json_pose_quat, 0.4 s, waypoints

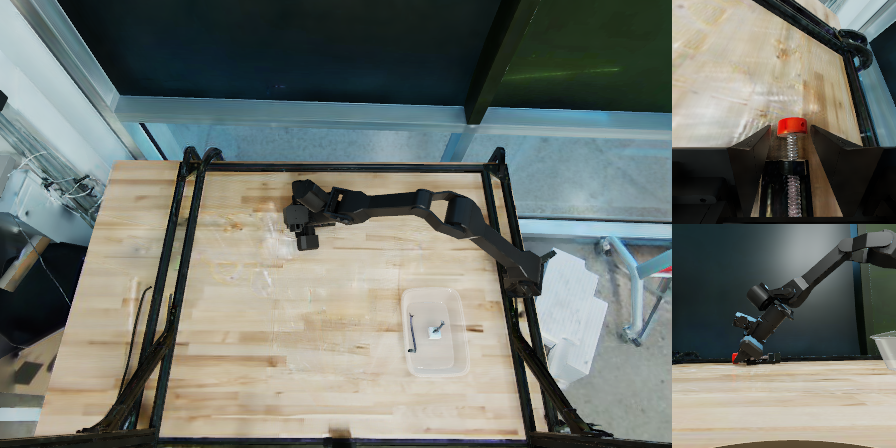R 606 -189 27, 69 -22 -69, 10 -91 39, 46. Camera 476 306 1034, 0 -43 -90, -100 -1 0
{"arm": {"position": [0.606, -0.189, 0.027], "rotation": [0.170, 0.912, 0.121, 0.354], "gripper": 0.046}}

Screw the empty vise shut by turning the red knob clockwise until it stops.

{"arm": {"position": [0.606, -0.191, 0.028], "rotation": [0.045, 0.931, 0.076, 0.355], "gripper": 0.042}}
